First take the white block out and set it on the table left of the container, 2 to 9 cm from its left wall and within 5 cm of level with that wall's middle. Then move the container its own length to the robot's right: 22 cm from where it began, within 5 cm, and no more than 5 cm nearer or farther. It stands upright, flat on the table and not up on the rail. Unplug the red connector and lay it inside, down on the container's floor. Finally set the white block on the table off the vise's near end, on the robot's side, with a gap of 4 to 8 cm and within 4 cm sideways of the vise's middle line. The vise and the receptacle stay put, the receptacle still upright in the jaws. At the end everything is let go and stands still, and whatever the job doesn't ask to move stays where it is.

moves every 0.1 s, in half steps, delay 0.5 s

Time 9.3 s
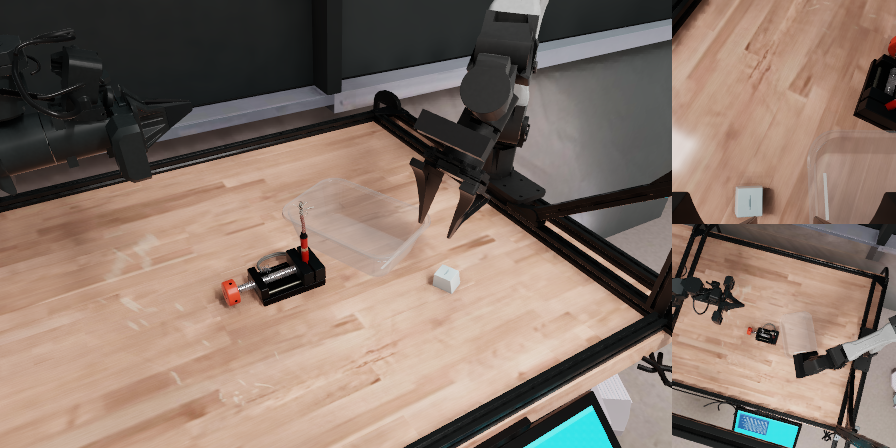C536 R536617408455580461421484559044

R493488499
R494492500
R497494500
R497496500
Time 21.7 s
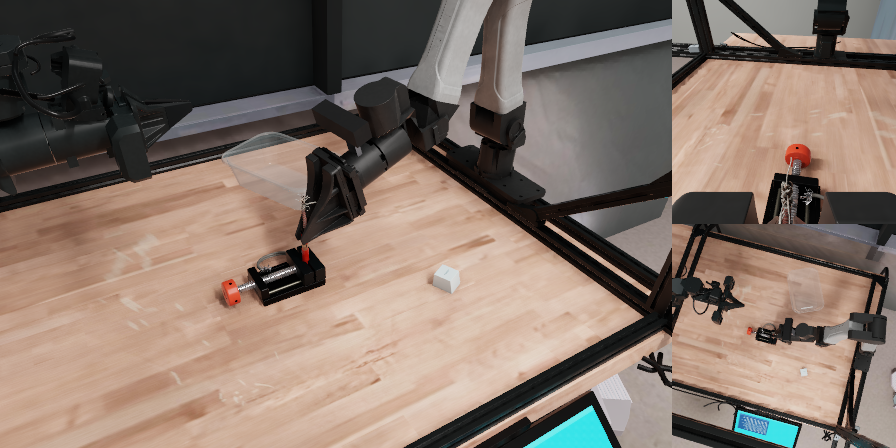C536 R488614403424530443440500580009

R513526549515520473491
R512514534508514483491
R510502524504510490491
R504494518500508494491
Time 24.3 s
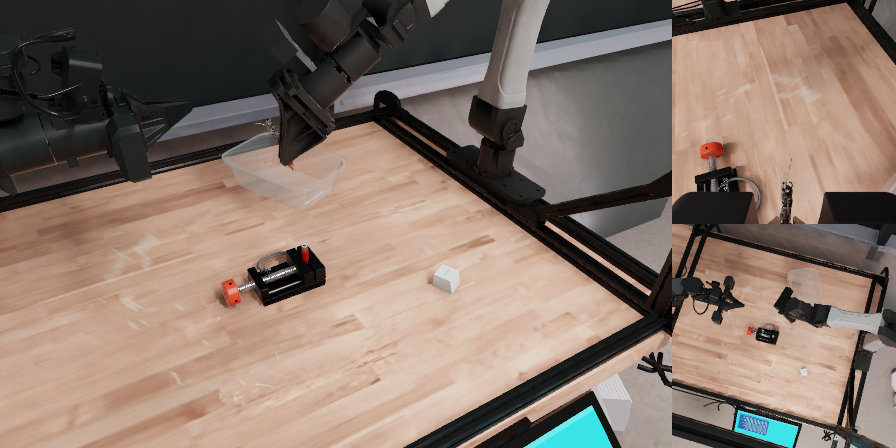C536 R481601430429569485482503598009

R548582574473548418491
R546602553472542425491
R544610518477528444491
R532608495480518461491
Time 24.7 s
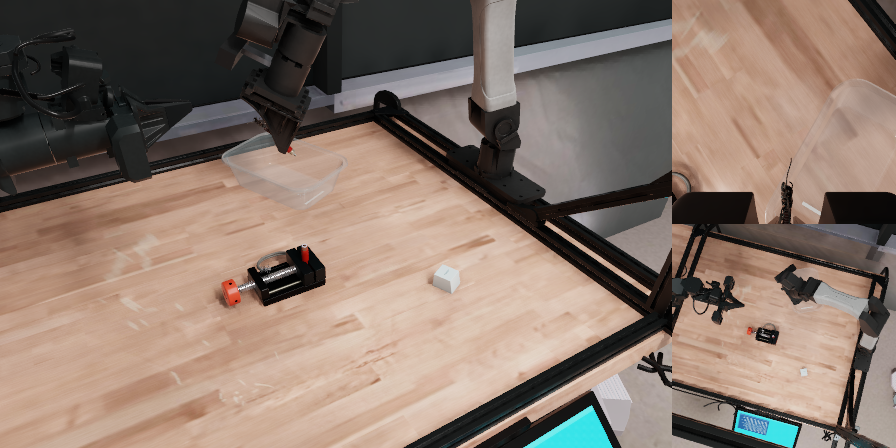C536 R479607451462592505515500599009

R520588480486510478491
R511578477487506487491
R505568483491504492491
R504560487493502493491
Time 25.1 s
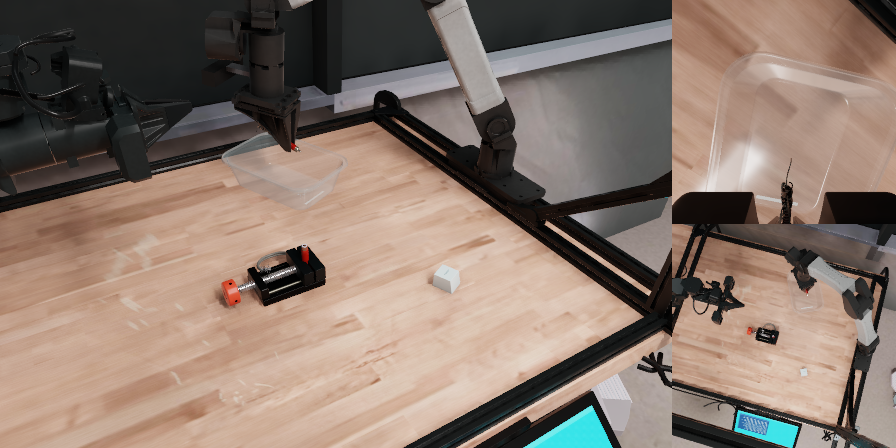C536 R481618468498600502542499591009

R504546487494502494491
R504538487494500494491
R507534487494500494491
R508532489494500494491
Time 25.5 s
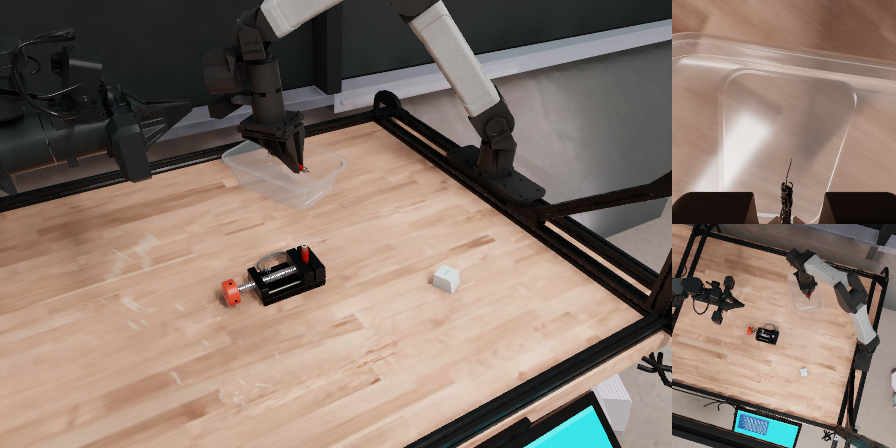C536 R484629468510599497548498588009

R508532489494500494491
R510532490496500493491
R508528491496500493491
R506518494
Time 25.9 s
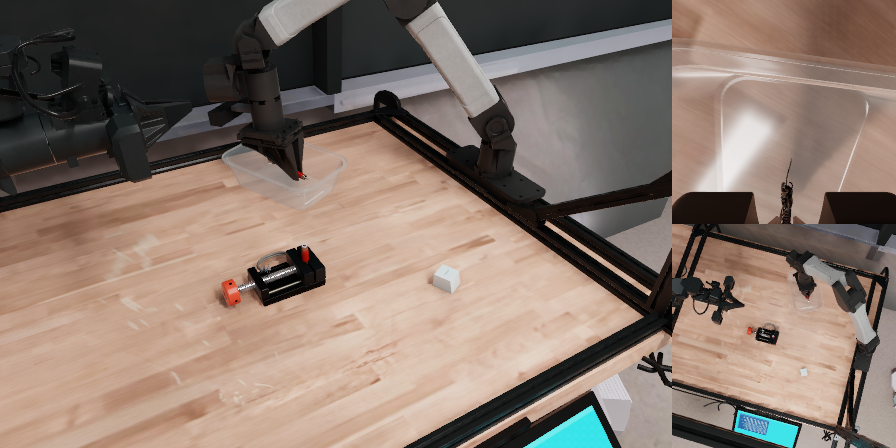C536 R484631467510599496548499588009

R503506497
hold
R497496500
R497496500
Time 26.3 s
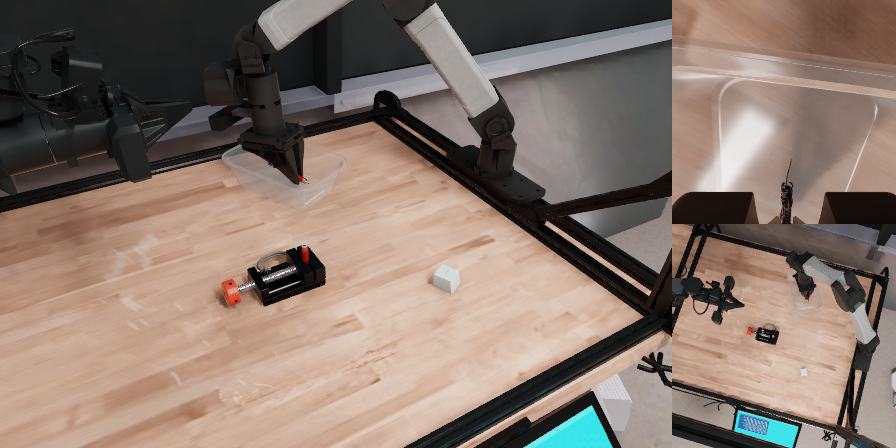C536 R484634467511599494549500587009

R497494500
R499494501
R499494501
R499496501
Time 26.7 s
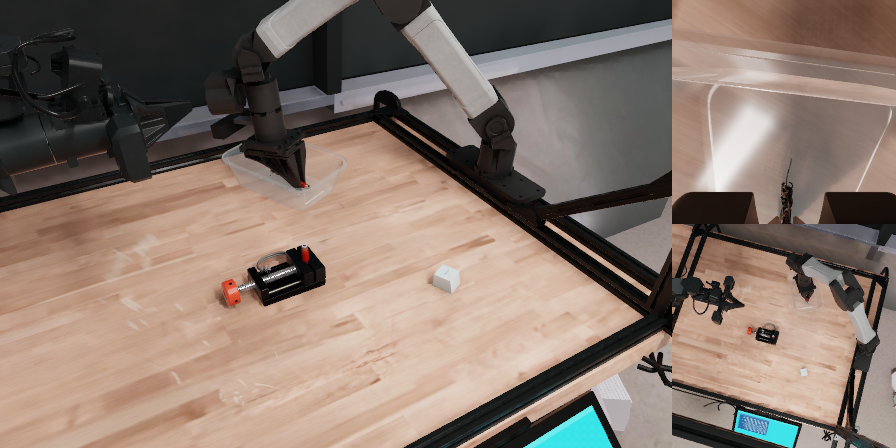C536 R485636466513599493549500587009

R497496500
R499496501
R499496501
R499496501
R497496500
R497496500
R499496501
R499496501
R497496500
R497496500501500501515
R497496500501500501515
R497496503501500501514
R497496503
R496496501
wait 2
R501482501503500503500
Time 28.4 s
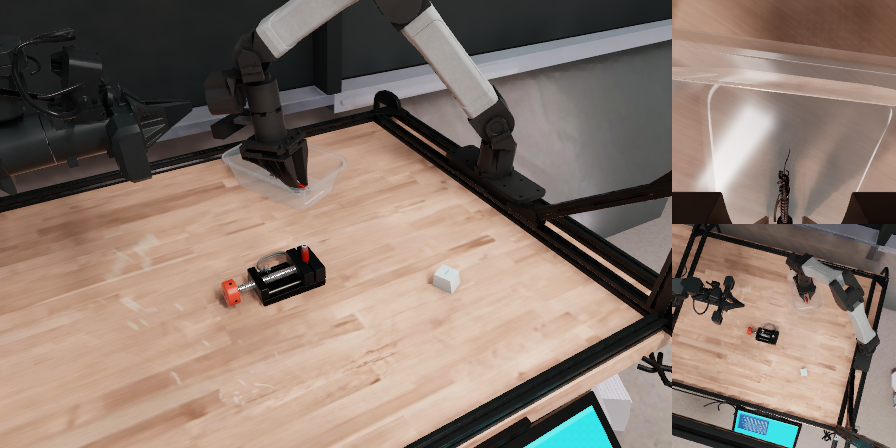C536 R485636466513599493549500587025

R501466501
R504420499504498510500
R508382494507498513500
R538378461510482518526
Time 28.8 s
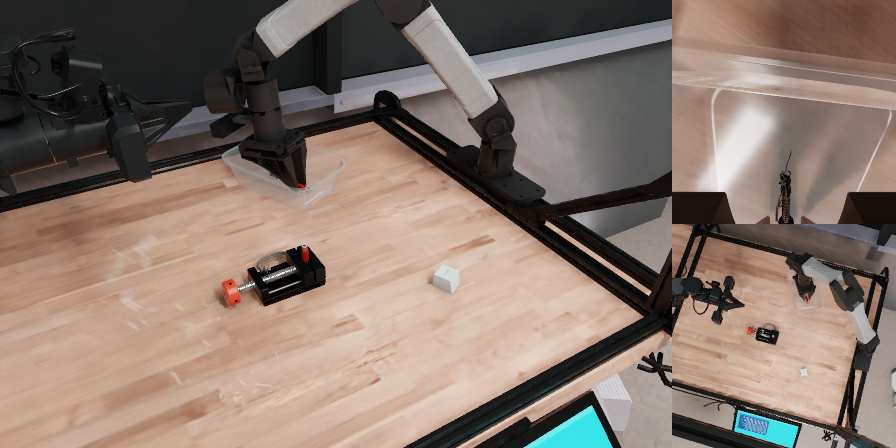C536 R485636466512599493549500587024

R565390427510466521526
R600442394510450518515
R617486380510440513500
R614520382509434514500
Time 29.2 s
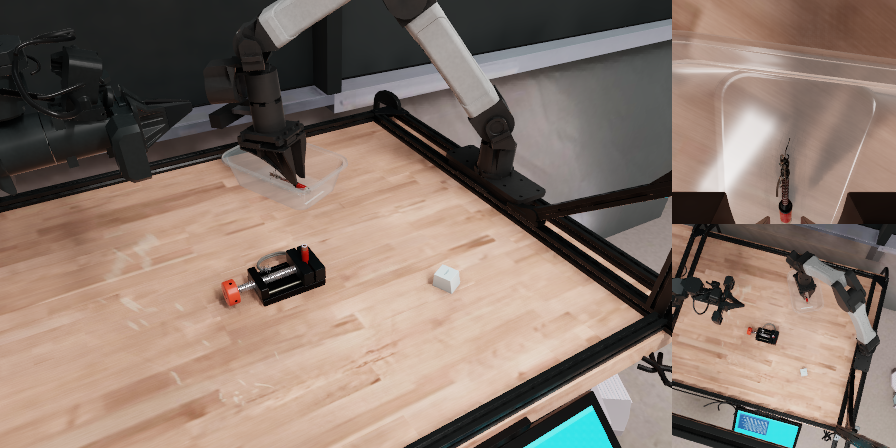C536 R484630467509599494549500587024

R602530390506430520500
R593530393502426527500
R589528394498422531500
R586530394495420531500
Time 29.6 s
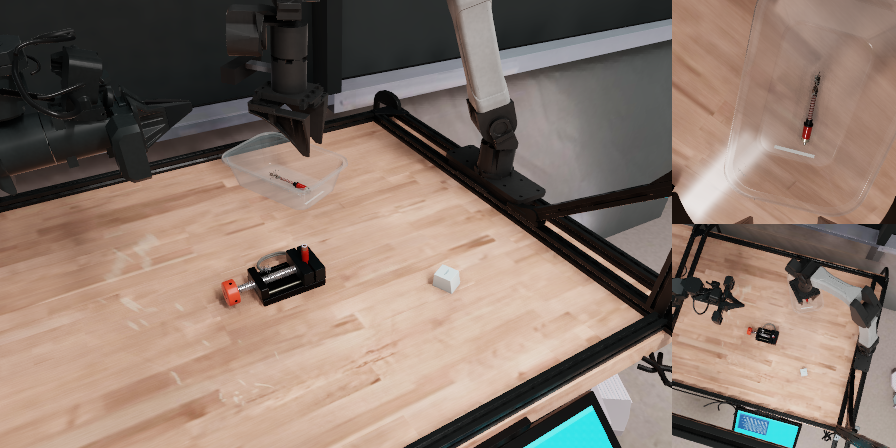C536 R494610454495600500532502595050

R586536397492420531500
R584540400489420528500
R584540403488418527500
R571536410485426524500
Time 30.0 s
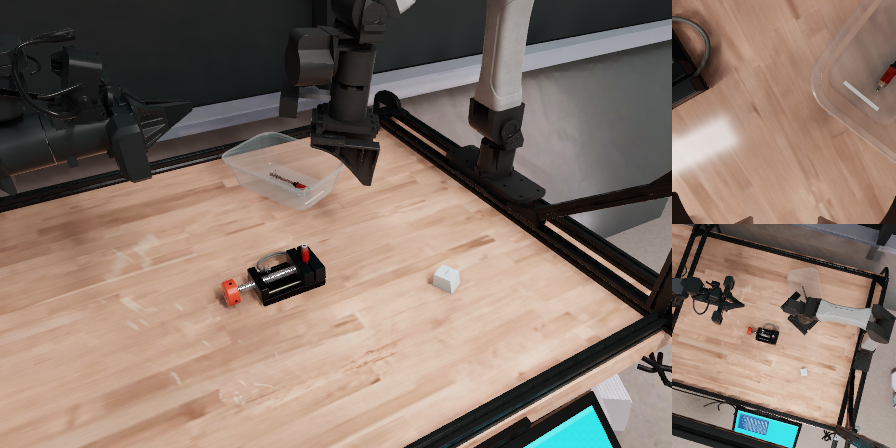C536 R515612435487599498493501600050

R563532416485434521500
R540526439486452517500
R525520457490466513500
R507516479494480509500
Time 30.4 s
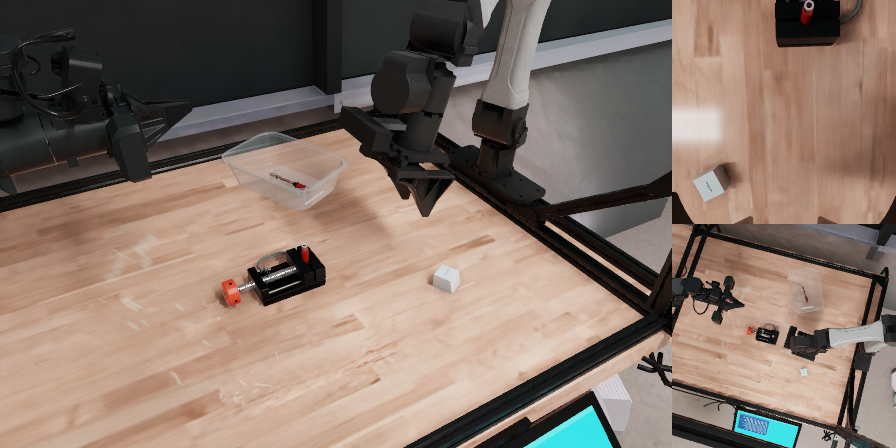C536 R533616418477596485450501587050

R500514492497488506500
R500514500501492504500
R503516506504494501500
R504516507504496501500
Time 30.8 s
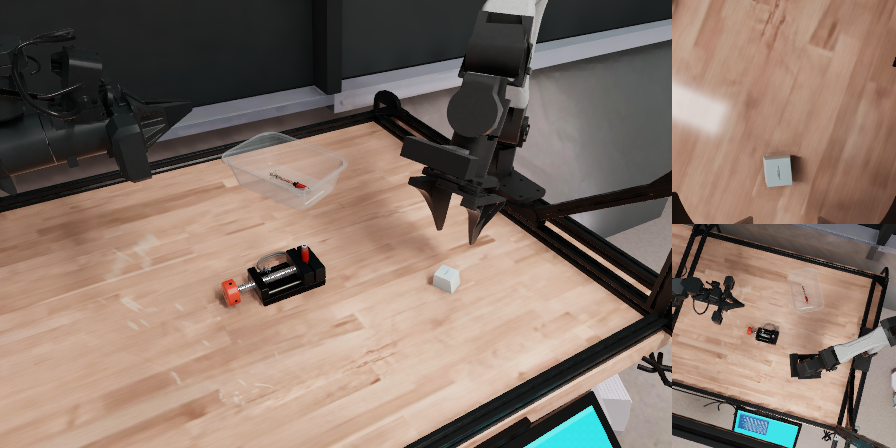C536 R545620406476592469424502565050

R503516508504496501500
R503516508
R501512504
R500506500
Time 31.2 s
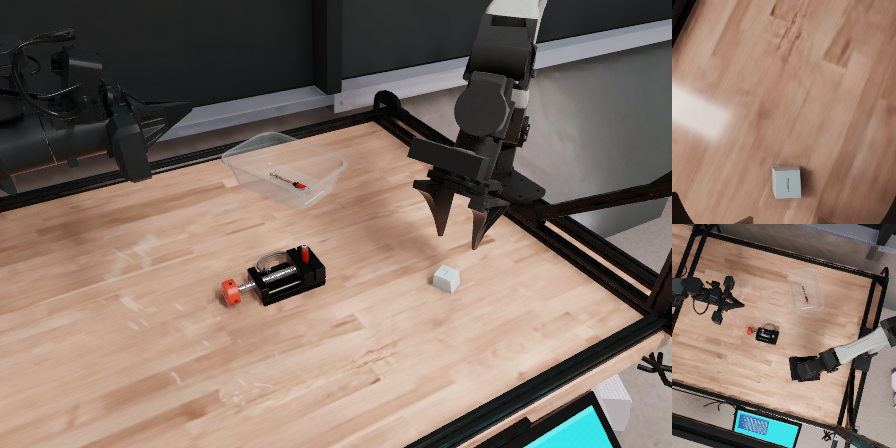C536 R544619403475590465421502562050

hold
hold
R501504501
R501504501
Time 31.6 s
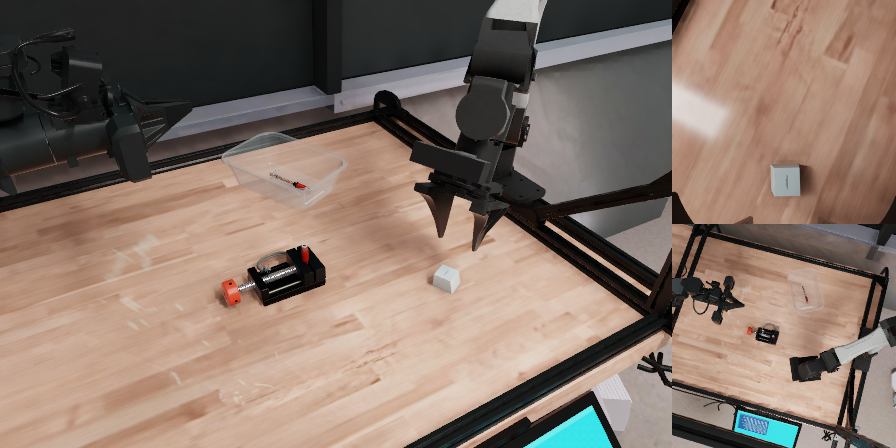C536 R545621404475591466420501560050

R501504501
R501504501
hold
hold
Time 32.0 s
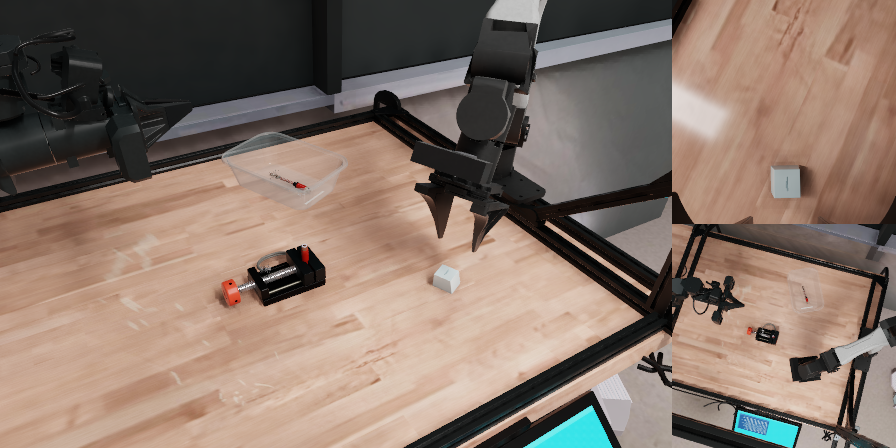C536 R545621404475590465420500560050

hold
hold
R497514497
R493528493
R488548486500498500500
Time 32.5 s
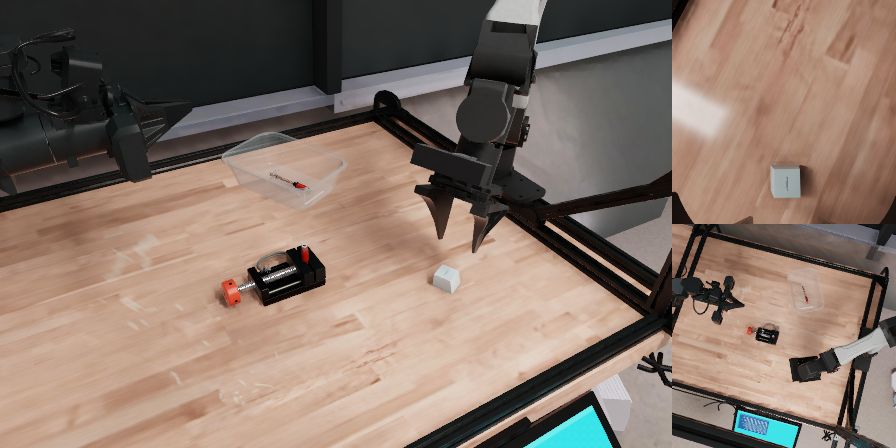C536 R545621404475591466420500560050

R484560482
R483556478
R483546475493496502500
R481526473492496503500
R483514475490498502500
R488504480492498500500
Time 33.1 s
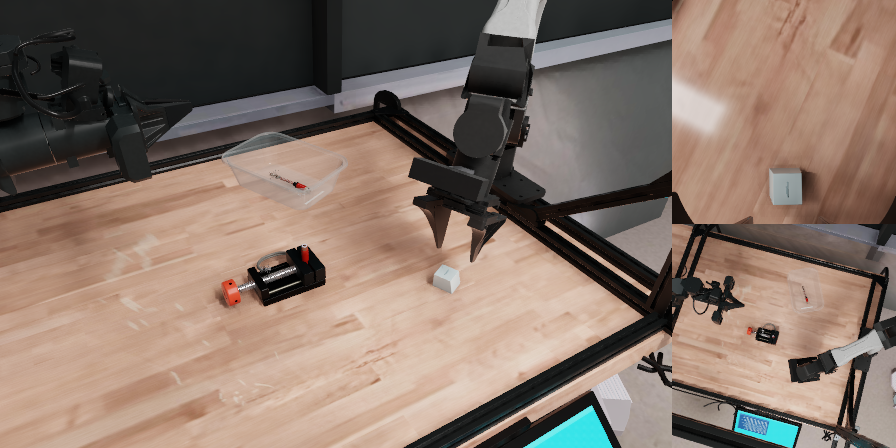C536 R545627404476592468420499560050

R491500486494500500500
R494498492
R494498494
R496496493
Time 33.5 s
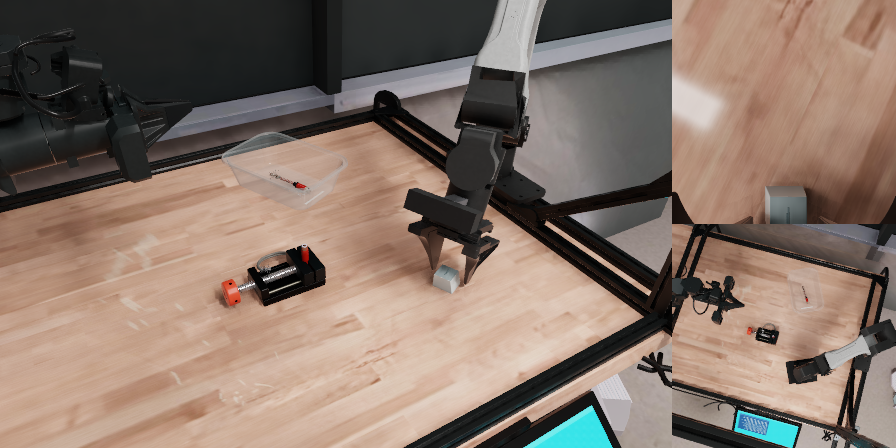C536 R543635402476592469419498558050

R496496493
R497496494
R497496494
R497496494
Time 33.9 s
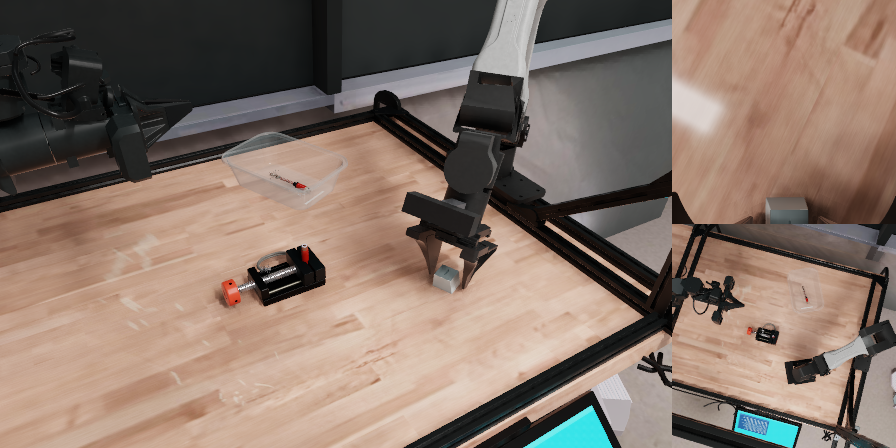C536 R542636401475591468419499558050

R499496496
R499498496
R499498496
R497498497
R497498497
hold
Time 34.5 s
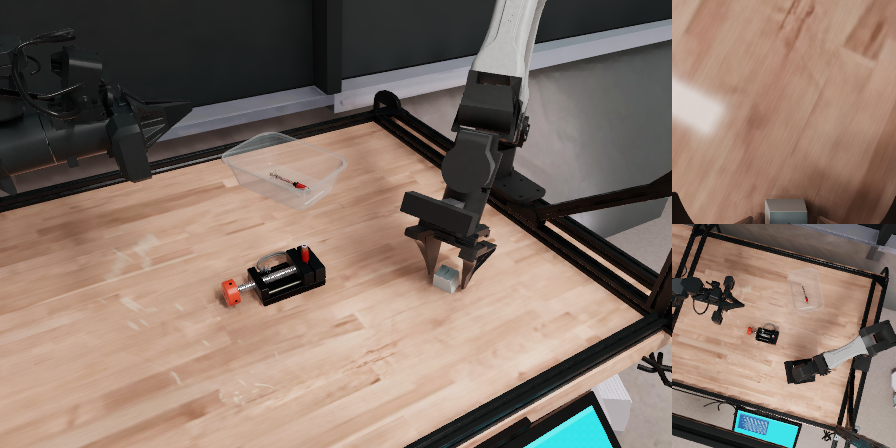C536 R542636401476591467419500558050

hold
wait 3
R501500501500500500460
R501500501500500500460
R501500501500500500463
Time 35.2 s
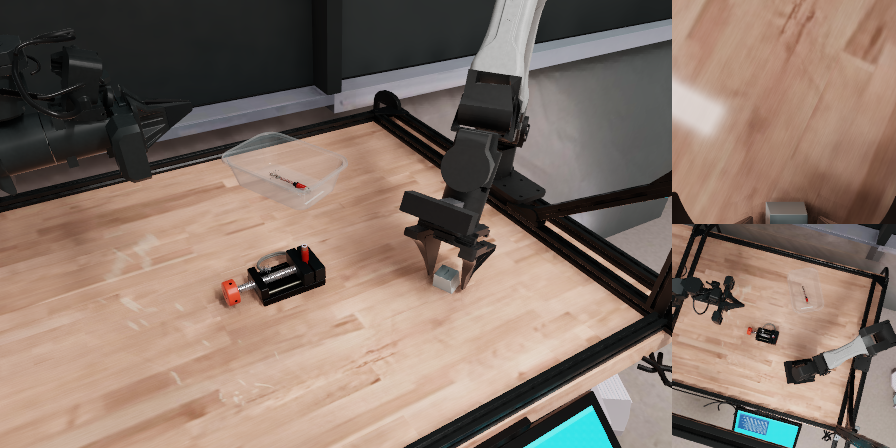C536 R542635400476591467419500558050

R501500501500500500474
R501500501500500500474
R501500501500500500474
R499486504
R497472506
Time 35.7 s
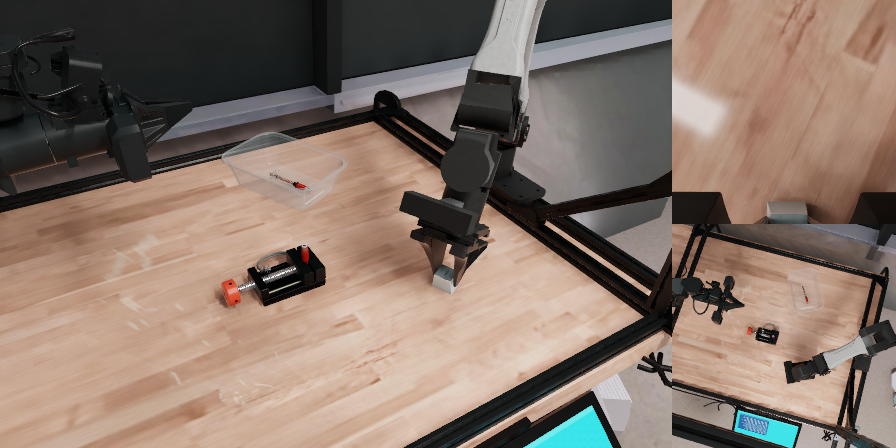C536 R542635400476591466419500558026

R464452523500514500490
R431434536500526500490
R399444552499540501490
R389464562501544501490
R403490568504540499490
R416502563506536494490
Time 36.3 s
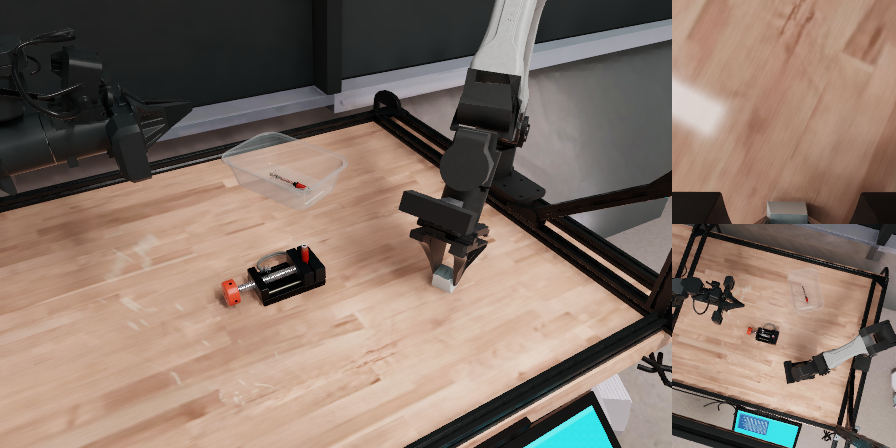C536 R541634400476591467419500559026

R433520549506528494490
R444532538506524494490
R466540523503514497490
R476540510500508500490
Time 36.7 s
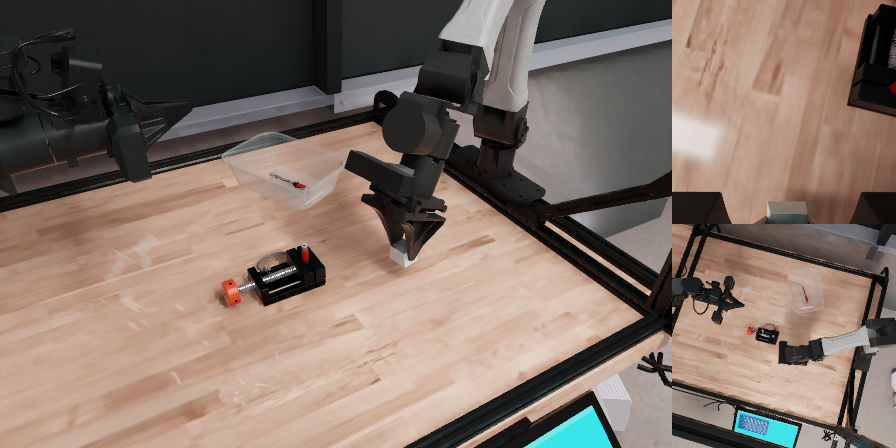C536 R524627407467590470435501576026

R484528499
R491524497
R501520501
R506516506
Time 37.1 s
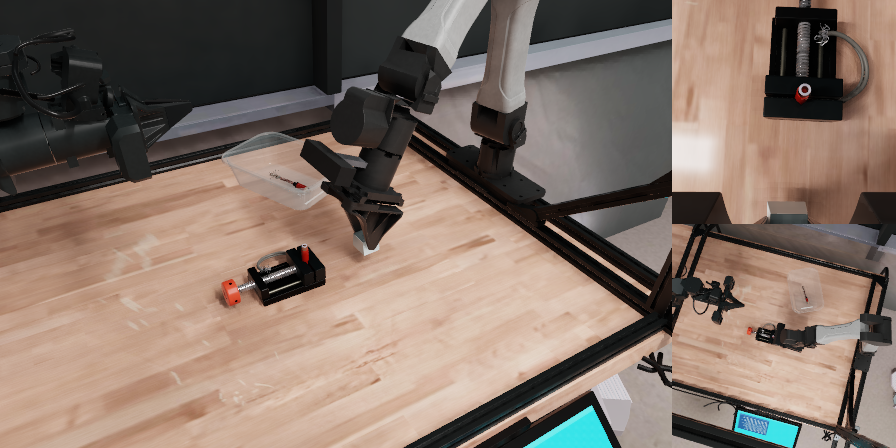C536 R512630416465591479449500586026

R507512507
R507512507
R509510508
R509512508
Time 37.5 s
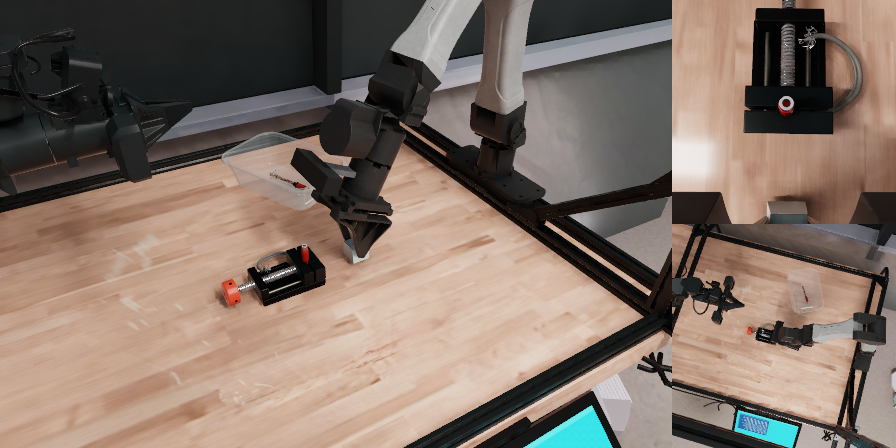C536 R509634415464591479451501587026

R509510508
R506506506
R503502503
hold
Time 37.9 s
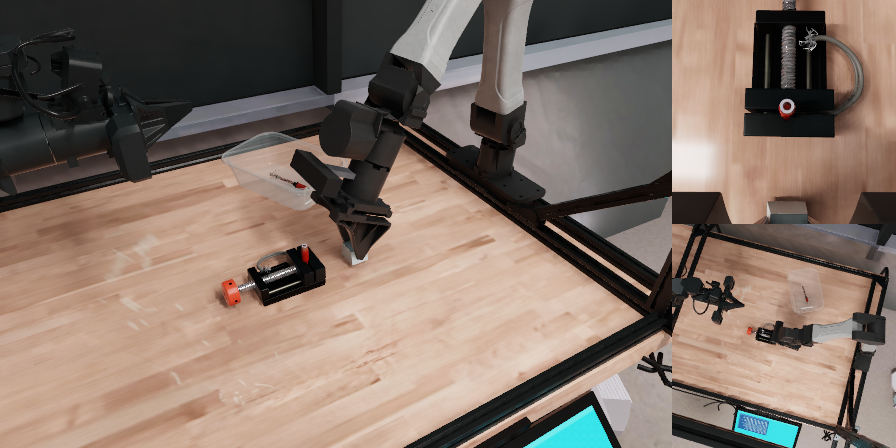C536 R508634415463590478451501587026

hold
R501502501501502499520
R501502501501502499520
R501502501501502499519
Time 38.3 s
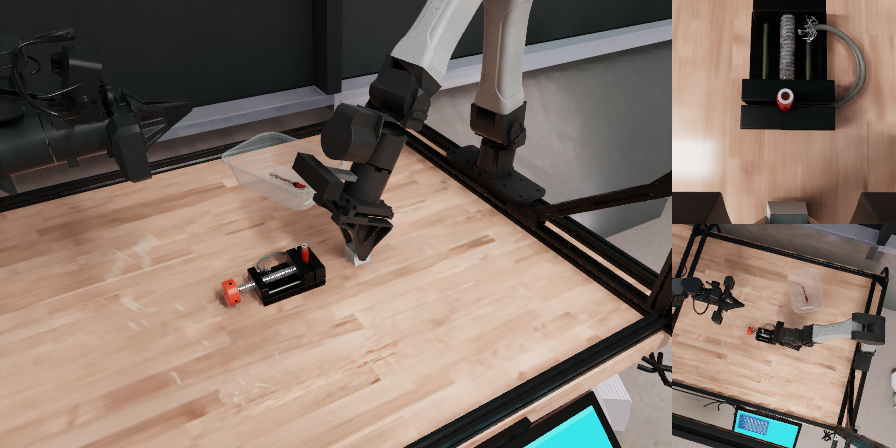C536 R510635416464591479451501587026

hold
hold
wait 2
R501484499
R500468500
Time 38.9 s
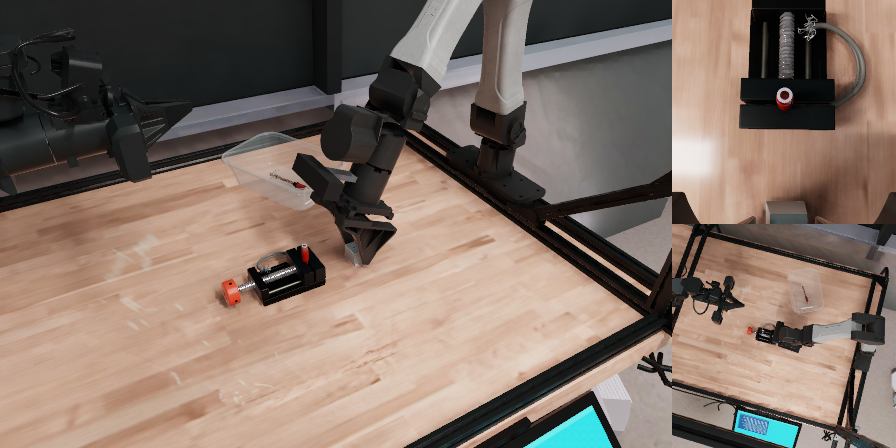C536 R510635416464591479451500587046

R509430503499500501500
R513392504
R530384512494498506500
R546398522494498506500
R551440528
R554474528
